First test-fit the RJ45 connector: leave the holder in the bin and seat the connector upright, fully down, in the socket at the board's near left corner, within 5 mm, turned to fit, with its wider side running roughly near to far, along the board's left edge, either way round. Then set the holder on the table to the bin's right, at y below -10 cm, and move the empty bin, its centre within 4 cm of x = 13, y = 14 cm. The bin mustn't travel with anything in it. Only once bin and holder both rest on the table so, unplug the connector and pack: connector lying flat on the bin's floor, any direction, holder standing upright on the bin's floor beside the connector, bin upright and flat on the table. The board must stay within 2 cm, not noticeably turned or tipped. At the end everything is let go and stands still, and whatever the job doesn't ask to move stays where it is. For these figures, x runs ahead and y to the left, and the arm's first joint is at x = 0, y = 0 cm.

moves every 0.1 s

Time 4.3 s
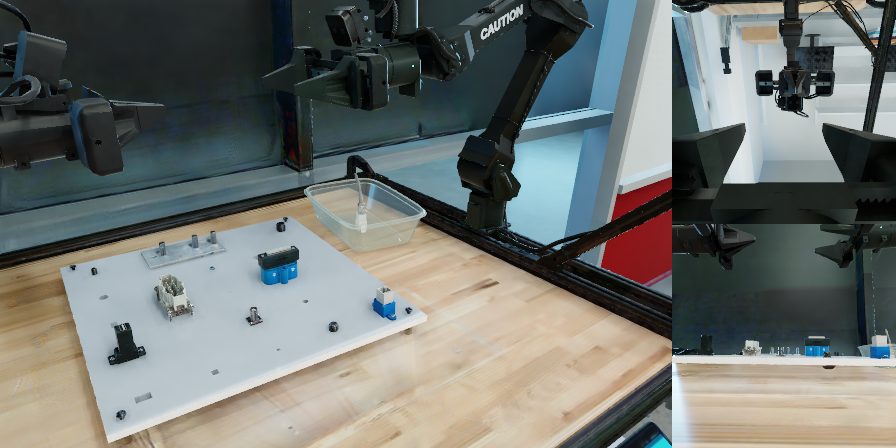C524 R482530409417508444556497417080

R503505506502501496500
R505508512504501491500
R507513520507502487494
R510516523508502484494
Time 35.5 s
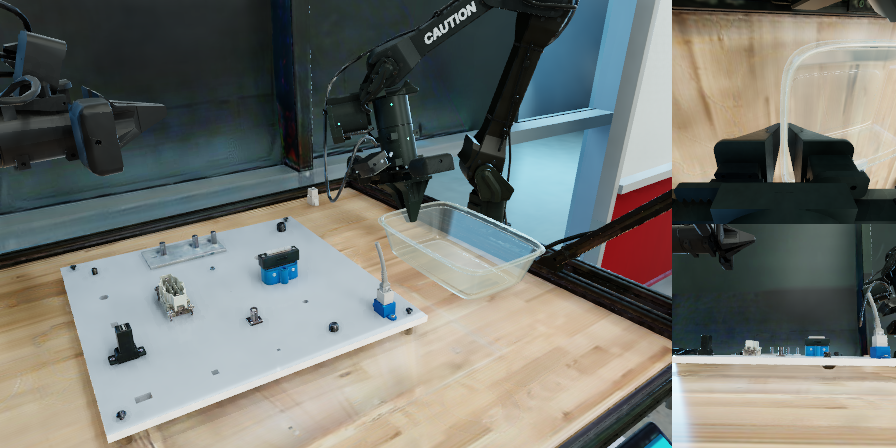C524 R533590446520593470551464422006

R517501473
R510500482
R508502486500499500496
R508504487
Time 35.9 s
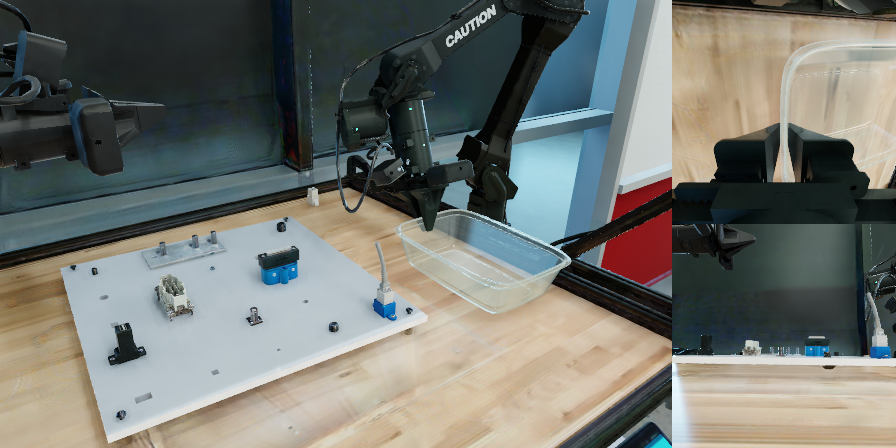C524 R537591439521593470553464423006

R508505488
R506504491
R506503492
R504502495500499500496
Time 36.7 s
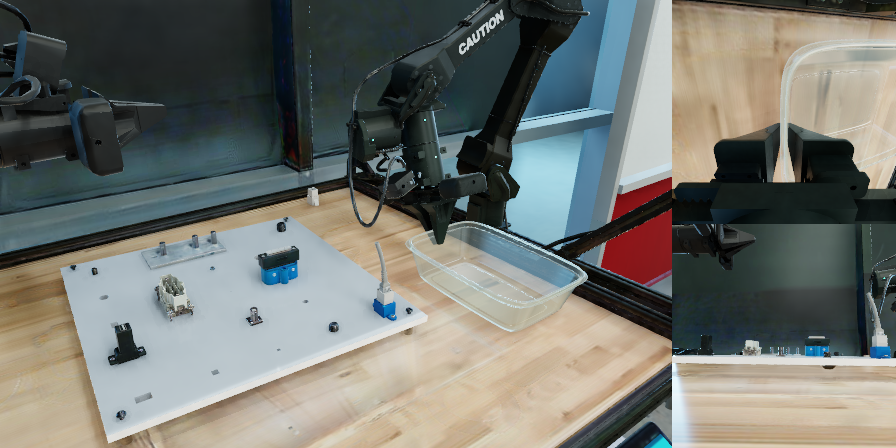C524 R541594434521593471553464423006

R502505498
R501502499500500500528
R500501500500500500528
R500500500500500500521
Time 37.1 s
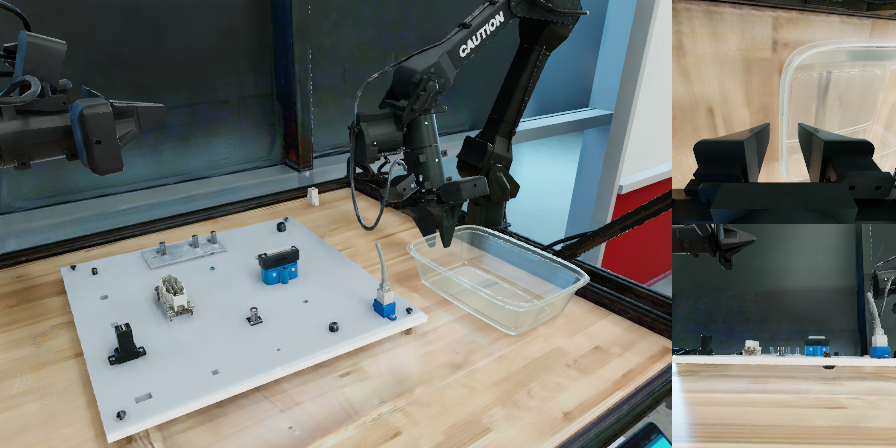C524 R541595433521593471553464423030

hold
hold
hold
R498492503
R497484506
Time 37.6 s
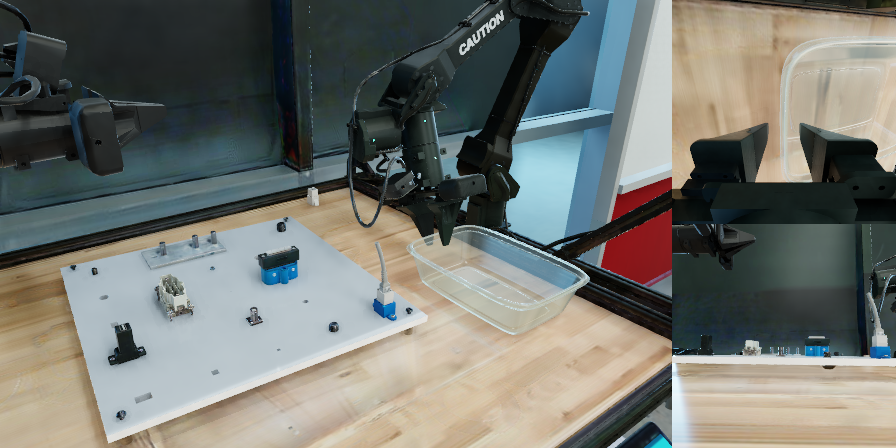C524 R540593434520593470553464423032

R492474505497498501500
R487468503494496503500
R484475495490491505500
R483485487488487507500
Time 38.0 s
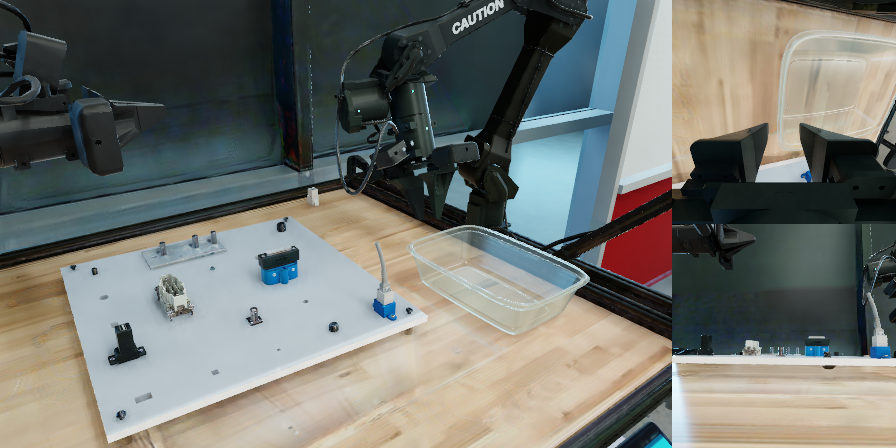C524 R535583434519591463561460432032

R482492482487486508500
R482493482487487508500
R482493482487486507500
R483493482486486507500
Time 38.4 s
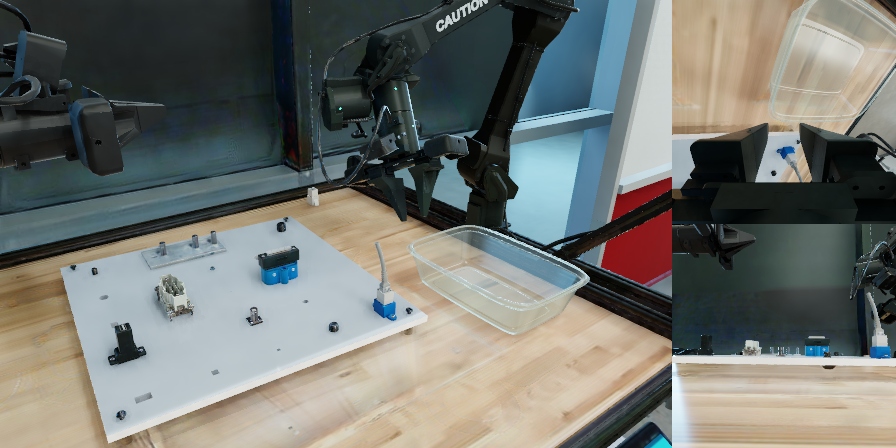C524 R529580426519585451576456453032

R484495483486486507500
R485496483486486508500
R487498483487486508500
R488498482487486507500
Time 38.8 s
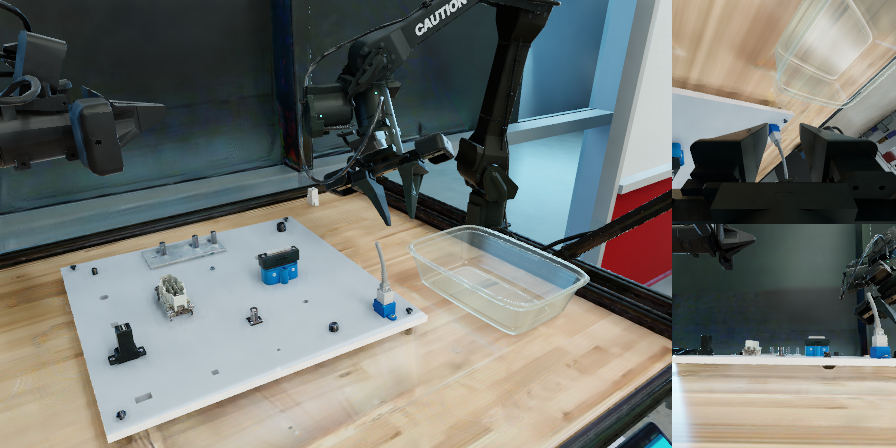C524 R523579419522577439587457477032

R489499483487486507500
R490500483486487508500
R491501483486487508500
R491502483487486507500
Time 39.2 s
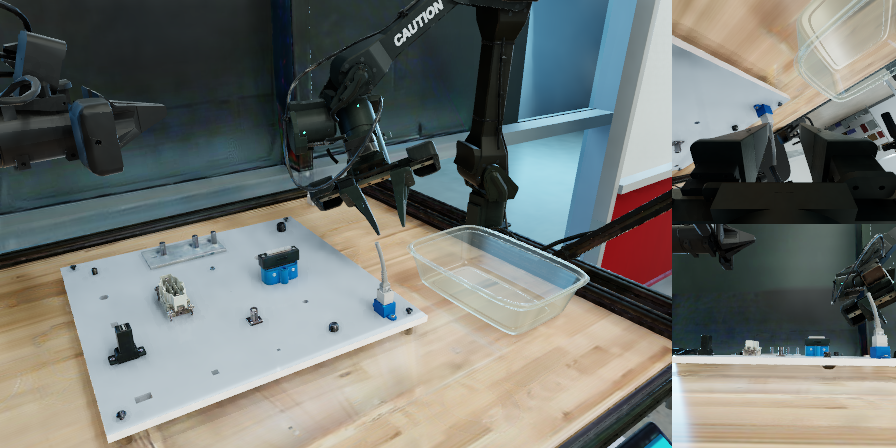C524 R519579413527567430593464502032

R491502484487486507500
R492502484487486507500
R493502484486486507500
R493503484486486508500
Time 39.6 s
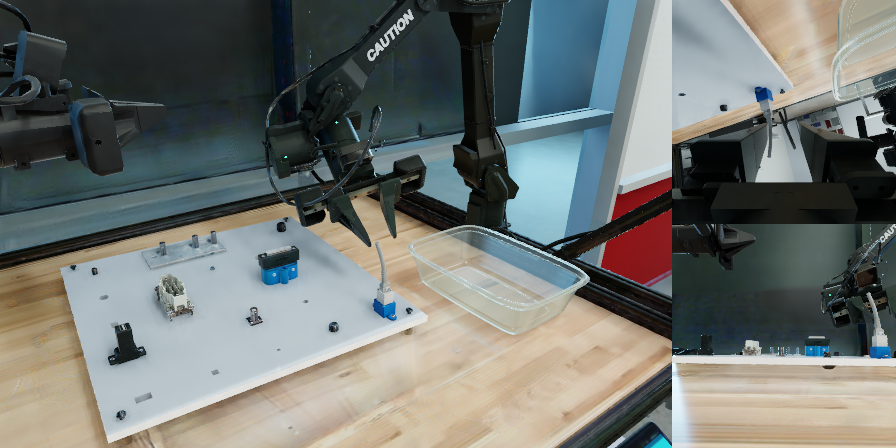C524 R516580406535556425594477526032

R492503484486486508500
R492502484487486507500
R494503481487486507500
R496505479487487507500
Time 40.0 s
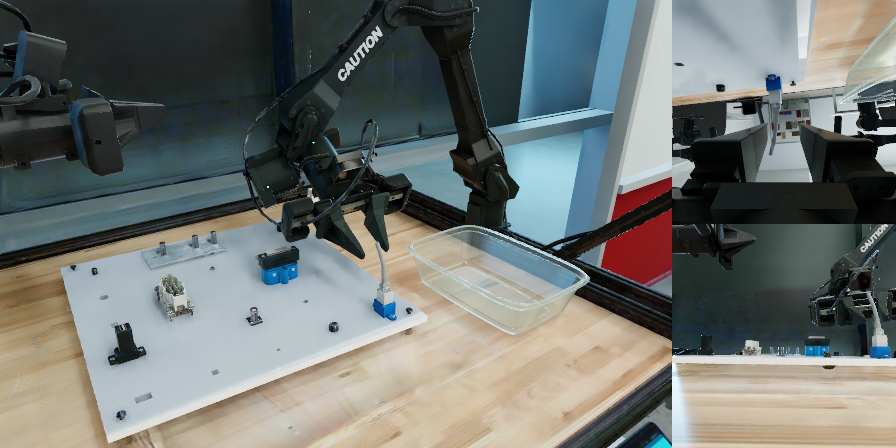C524 R514582399544546423588492547032

R501507480491491505500
R505507483495495502500
R505506486
R505505489499499501500
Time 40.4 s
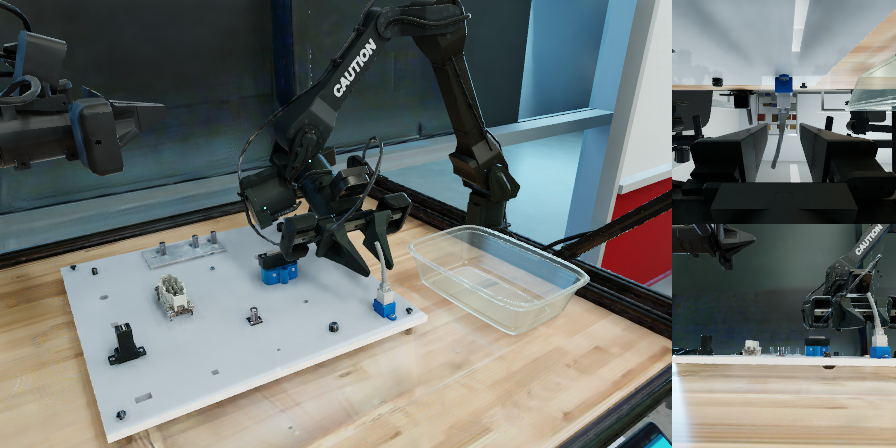C524 R515584393548542423585499553032

R503503493
R503502494
R503502495
R503503495
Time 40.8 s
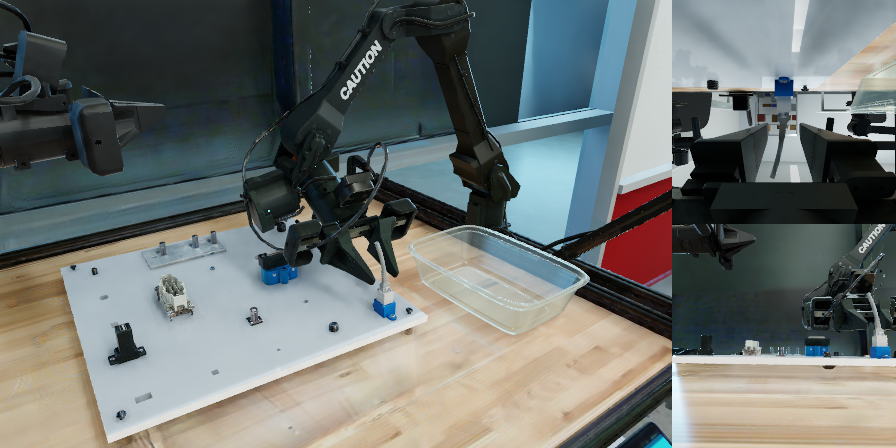C524 R516585390548542423585500553032

R503503495
R503502495
R503502495
R502501496
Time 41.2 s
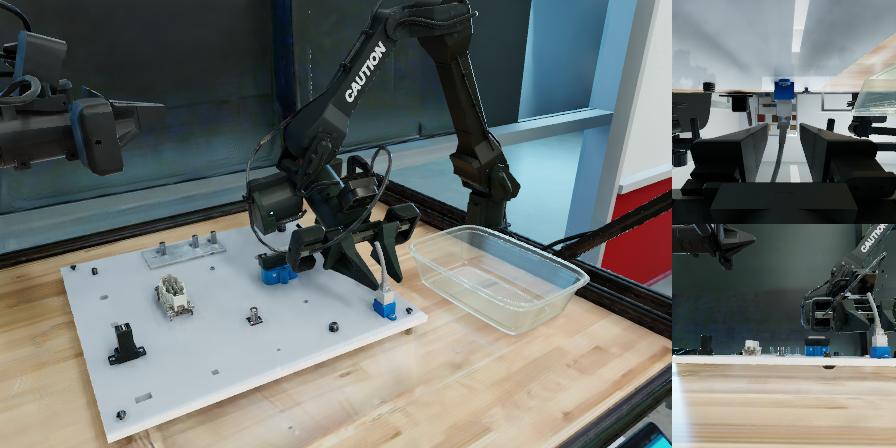C524 R518586389548542423585499553032

hold
hold
hold
hold
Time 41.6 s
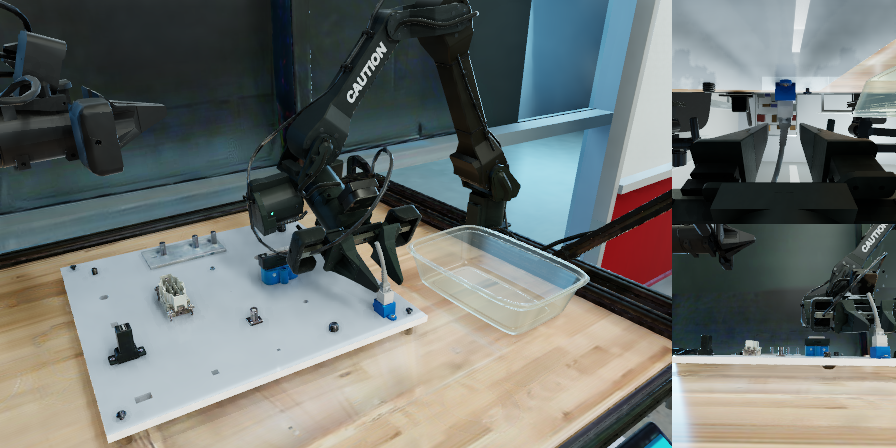C524 R518587388548542423585500553032

R500500500499500500489
R501501500499500499489
R500502500500500500472
R500501500500500500478
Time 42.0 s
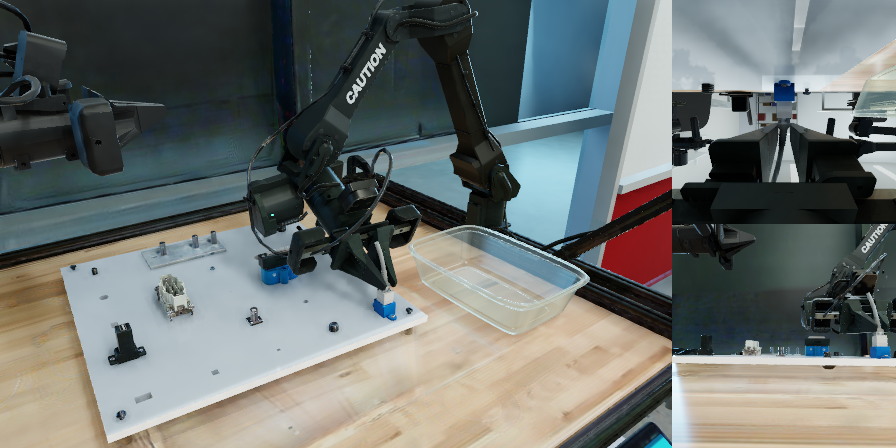C524 R518587388548542423585499553012

R500501500500500500490
R500500500500500500490
R500500500500500500490
R500497500
R500494500
R500489500
R500486500
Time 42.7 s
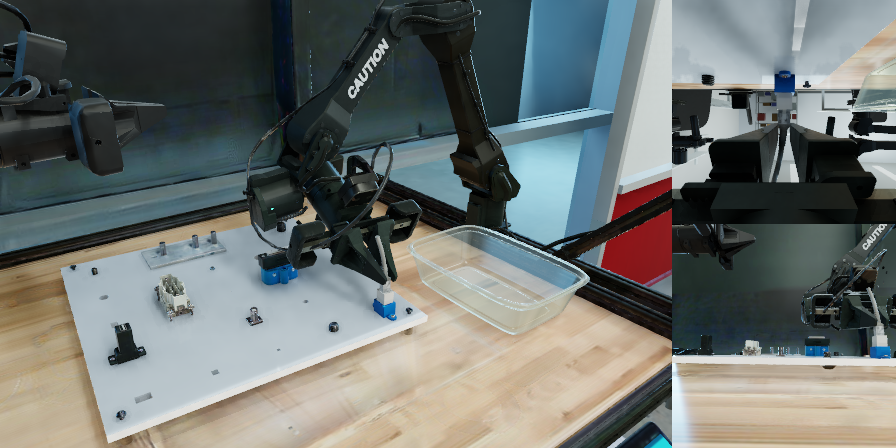C524 R518584388548542423585500553012

R500487500
R500489500
R499494500
R499497500
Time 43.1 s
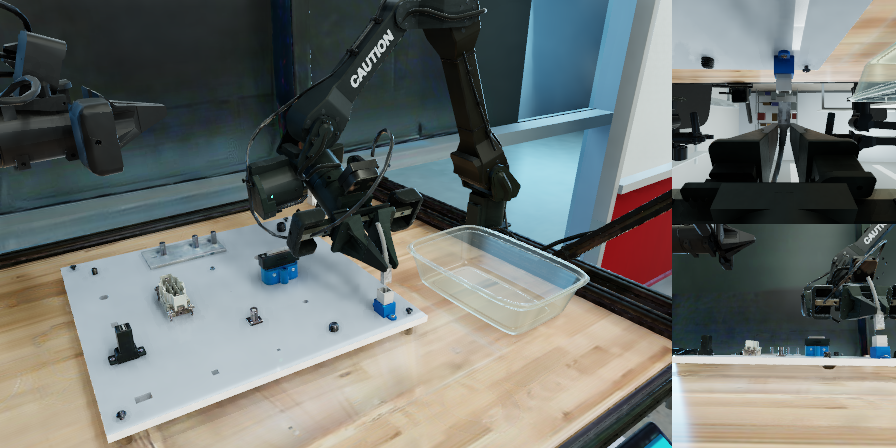C524 R518580388548542423585499553012

hold
hold
R506497504503500502490
R511495508507500504490
R518496513512500507490
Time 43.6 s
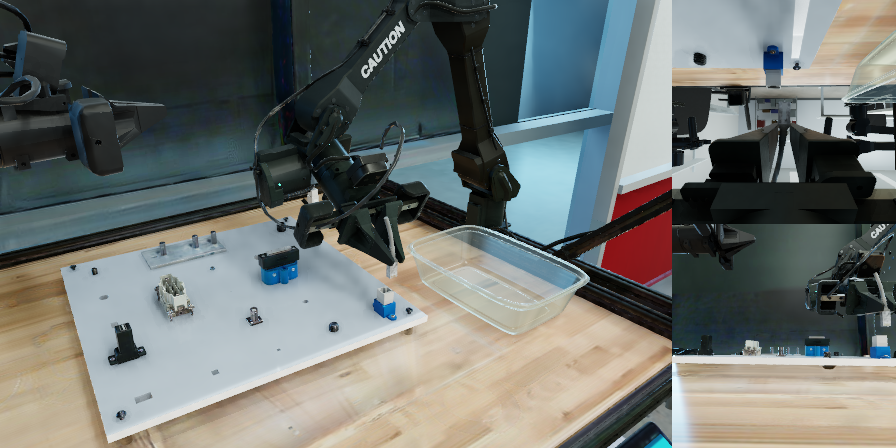C524 R521579391547549426585499553012

R522497516515500509490
R524500518516500510490
R523501517516499510490
R523501517516500510490
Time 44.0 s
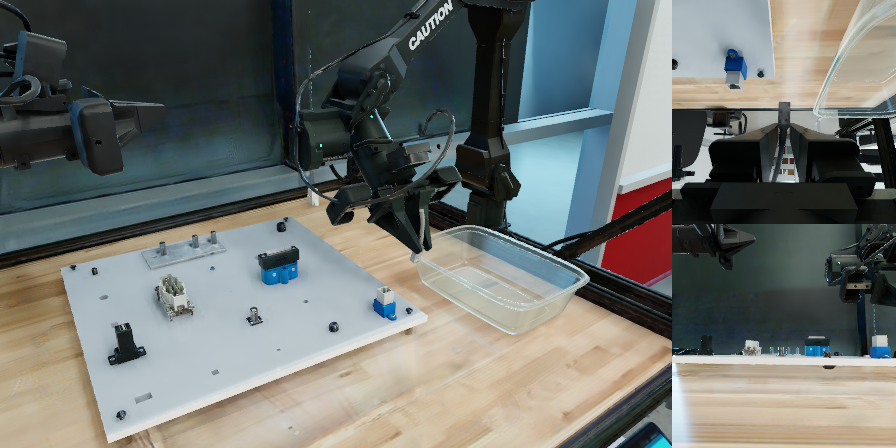C524 R530579398538569439584500554012

R523501518516500510490
R523502518516500510490
R522501518516500510490
R522502517517500510490
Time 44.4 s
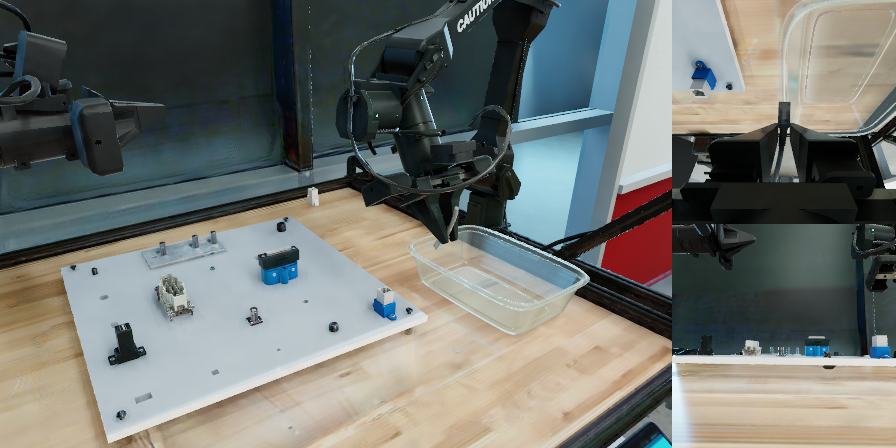C524 R539579405528586457584500554012

R521501517517500510490
R521502517516500510490
R521503517516500510490
R520507516516500510490
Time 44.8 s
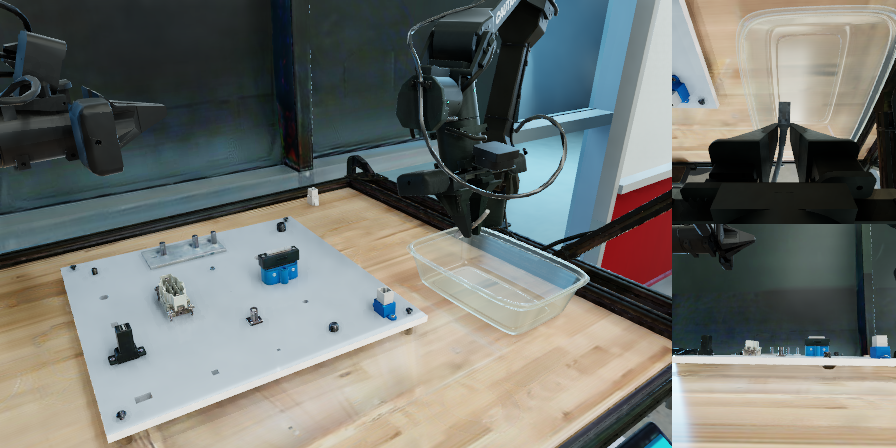C524 R548580412515596477584500554012

R518510514516500510490
R514517511516499510490
R512521509516500510490
R509527507515500510490
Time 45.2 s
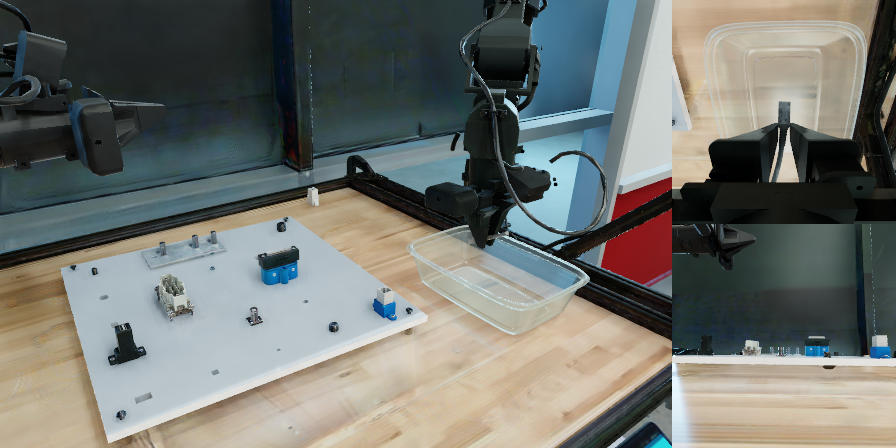C524 R553587416501600499584500555012

R506528504513500509490
R503522502510500506490
R503518502508500504490
R503515502506500503490
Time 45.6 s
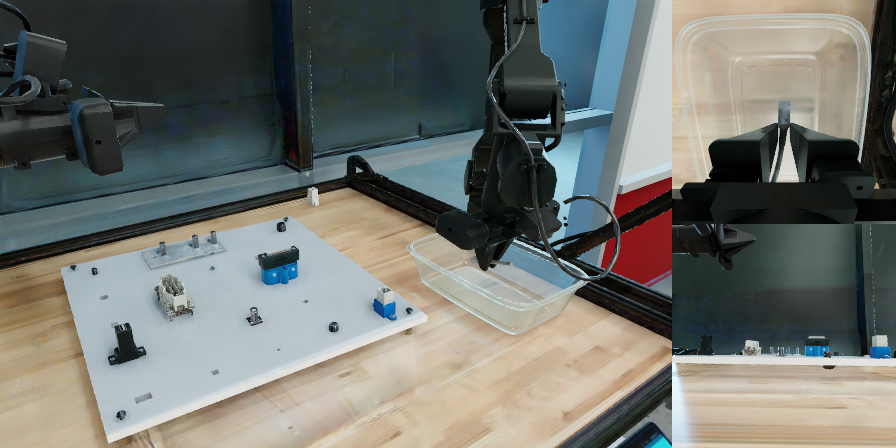C524 R555596417493599512584499555012

R502514501505500503490
R501511501504500503490
R501509501504500503490
R501506501
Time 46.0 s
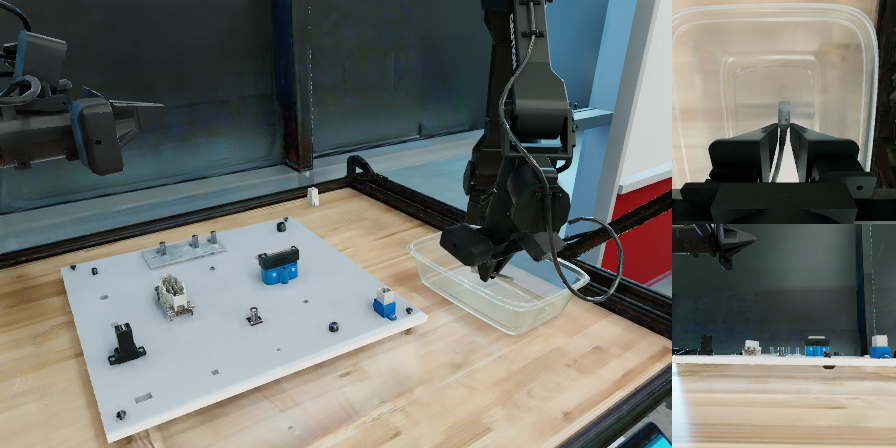C524 R556600418489598518583500555012

R500505500
R500506500
R500506500
R500506500
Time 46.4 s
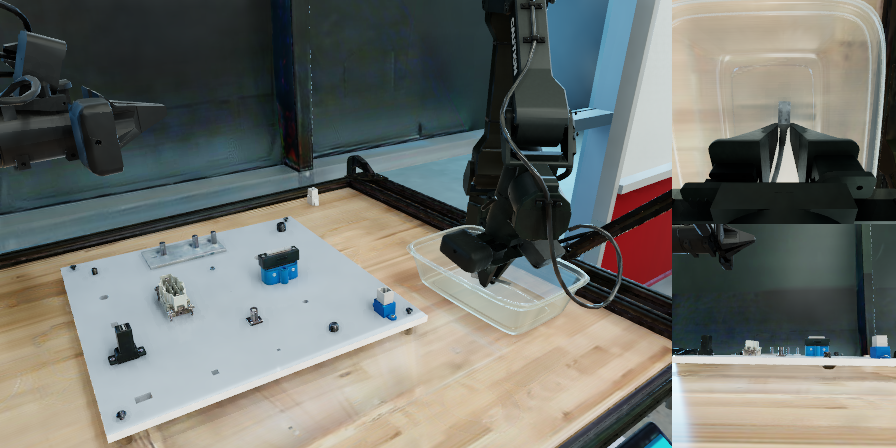C524 R556602418488598518584500555012

R500505500
R500503500500500500514
R500501500500500500514
R500501500500500500511
